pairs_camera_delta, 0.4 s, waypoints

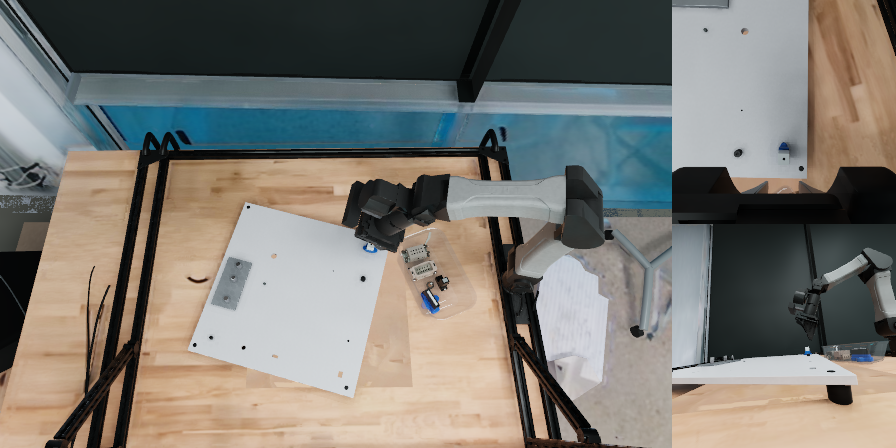R 107 37 1021, -40 27 87, 24 -89 39, 36. Camera 1057, 1 -40 -92

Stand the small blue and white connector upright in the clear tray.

position x=-17 y=+10 z=+33 rotation rx=+0.1 ry=+0.5 rz=+0.9 grip=+1
